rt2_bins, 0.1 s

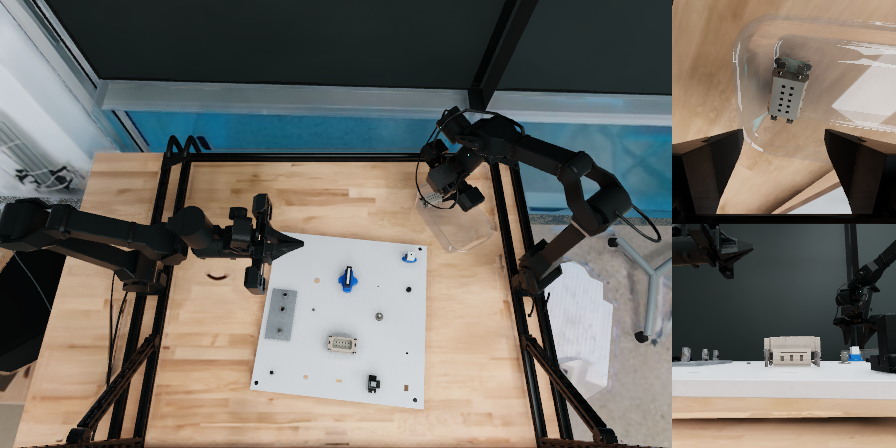R 212 -225 91, 26 0 -97, -54 83 -14, 60. Camera 465 310 1033, 1 -42 -91, -100 -1 0

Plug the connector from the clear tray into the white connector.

0 128 128 128 128 128 128 64
